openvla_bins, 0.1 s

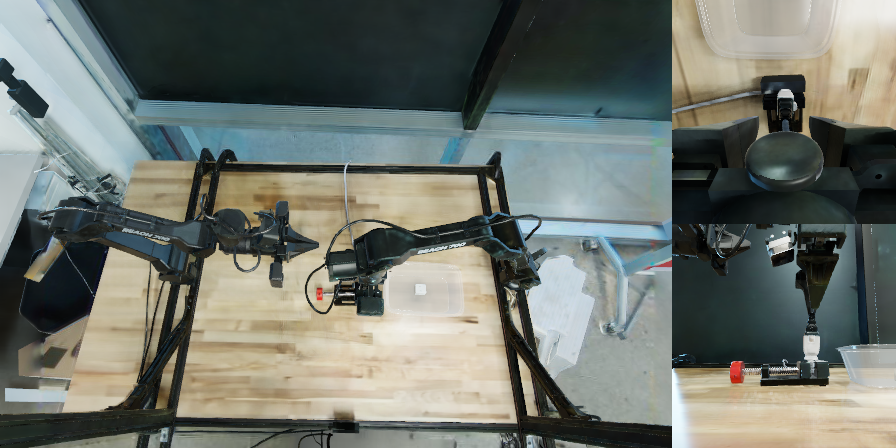R 79 150 937, -4 42 91, -5 91 -42, 48. Camera 1041, 0 -42 -91

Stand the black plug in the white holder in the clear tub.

128 130 130 128 127 128 132
